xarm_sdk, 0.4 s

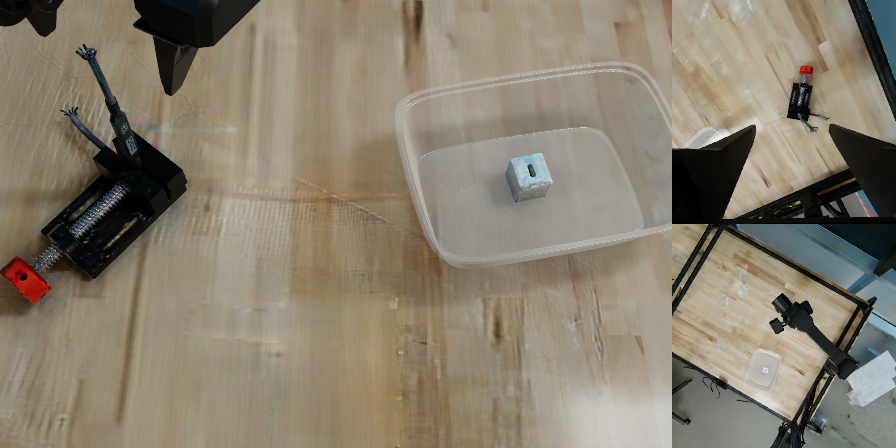R 317 -91 196, 17 -6 -98, -48 -87 -3, 86. Camera 615 33 552, -46 1 -89, 0 100 2
arm.set_servo_cartesian([317.1, -91.1, 196.1, -178.1, -10.1, -29.3])
arm.set_gripper_position(848)

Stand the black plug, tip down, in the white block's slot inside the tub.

arm.set_servo_cartesian([296.9, -109.7, 182.6, -180.2, -0.1, -37.2])
arm.set_gripper_position(850)
